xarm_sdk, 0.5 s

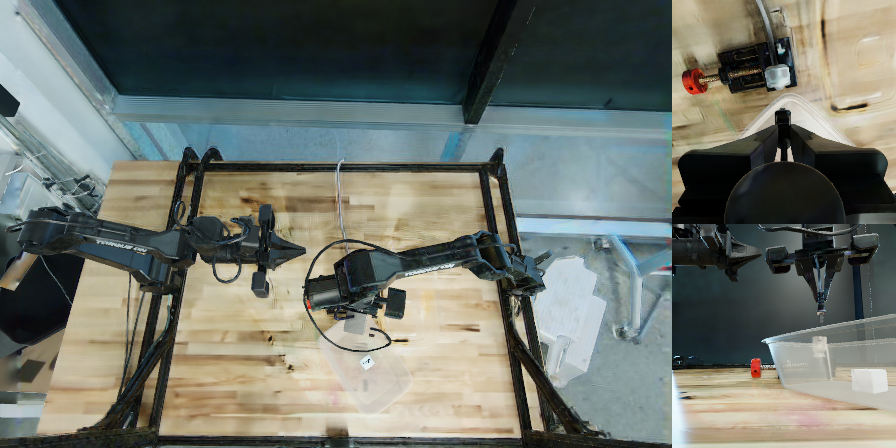R 417 83 148, -2 -1 -100, -98 18 2, 10. Camera 466 297 1042, 1 -42 -91, -100 -1 0
arm.set_servo_cartesian([416.7, 83.1, 148.0, 179.0, -1.0, -100.5])
arm.set_gripper_position(111)

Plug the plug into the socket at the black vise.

arm.set_servo_cartesian([417.0, 61.3, 148.4, 179.1, -1.1, -100.3])
arm.set_gripper_position(0)
